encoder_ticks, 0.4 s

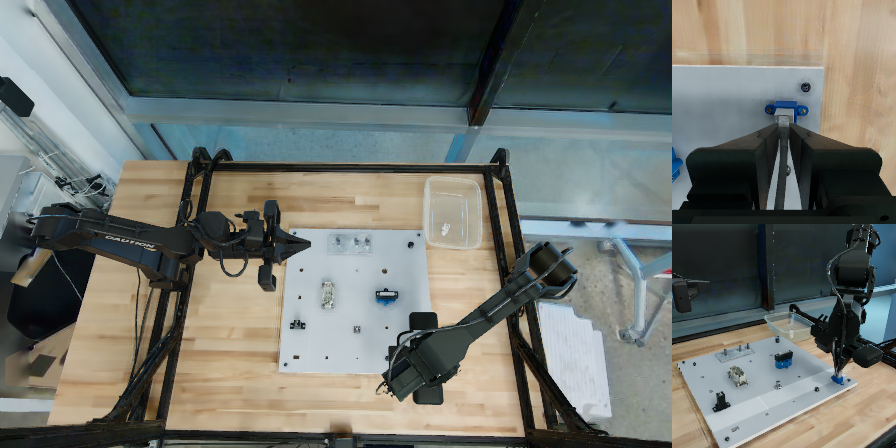R joints 36 112 87 -70 2 36, 279 196 82, -6 -9 -99, -1 100 -9, 8. Camera 467 306 1038, 2 -43 -90, -100 -2 -1
2458,3325,3033,1250,2073,2458,8

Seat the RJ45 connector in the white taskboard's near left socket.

2437,3250,2927,1352,2040,2431,0
